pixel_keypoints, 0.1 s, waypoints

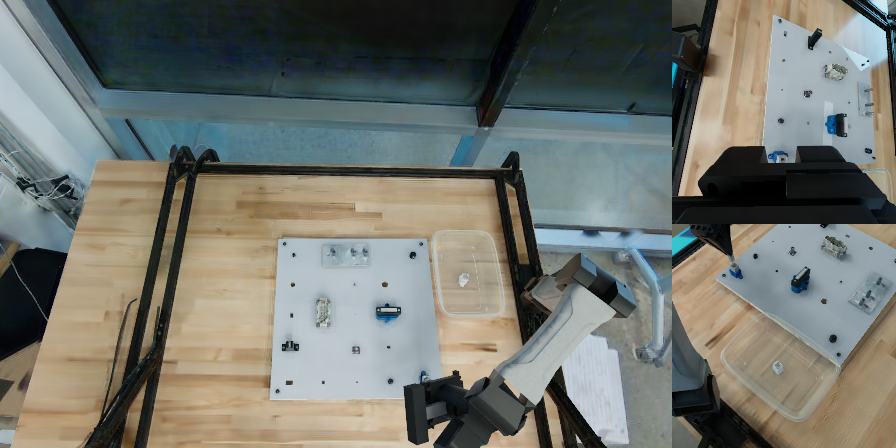R 198 331 886, -47 12 87, -7 -99 9, 7. Camera 1039, 2 -44 -90

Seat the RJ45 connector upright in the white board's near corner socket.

R636760516596745518595731516
